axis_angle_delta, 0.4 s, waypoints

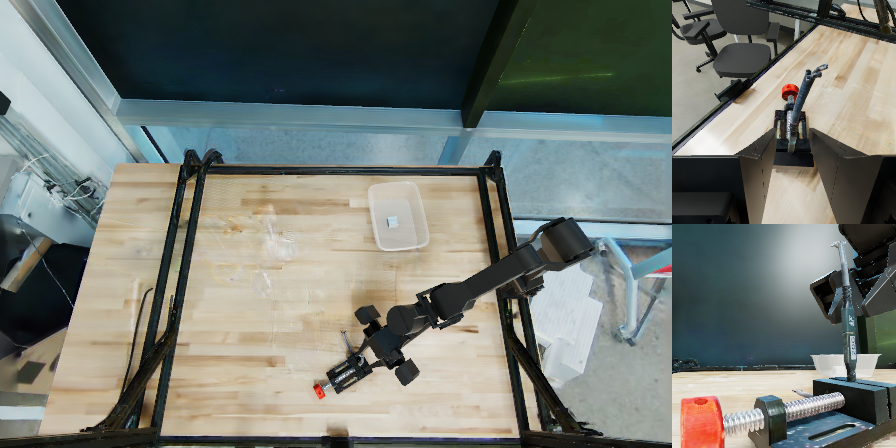R 404 200 97, 66 45 -61, 56 -83 -1, 30. Camera 473 306 1051, 0 -43 -90, -100 -1 1

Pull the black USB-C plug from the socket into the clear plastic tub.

position: 0.5 0.4 -0.4; rotation: 0.92 0.06 0.40 0.1; gripper: 2.5
